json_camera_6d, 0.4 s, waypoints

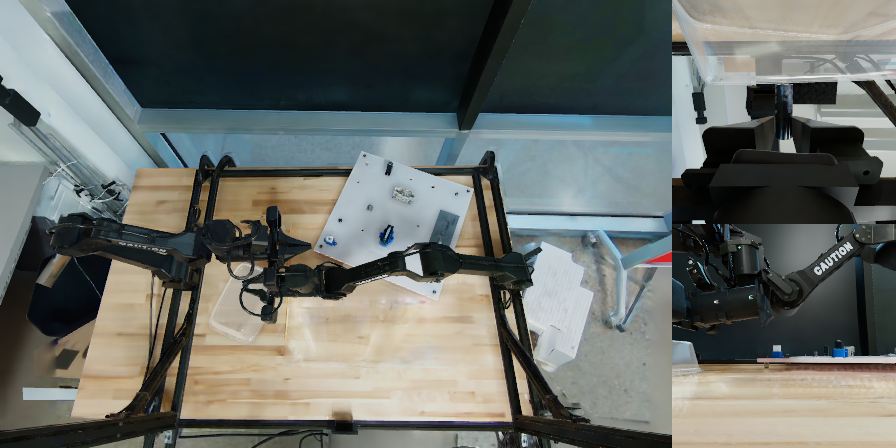R -238 165 967, -99 3 16, -4 91 -41, 16. Camera 1046, -2 -41 -91
{"arm": {"position": [-0.238, 0.165, 0.967], "rotation": [0.161, 0.415, 0.895, -0.040, 0.909, -0.414], "gripper": 0.016}}

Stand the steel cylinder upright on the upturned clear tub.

{"arm": {"position": [-0.238, 0.169, 0.973], "rotation": [0.159, 0.407, 0.899, -0.038, 0.913, -0.407], "gripper": 0.043}}
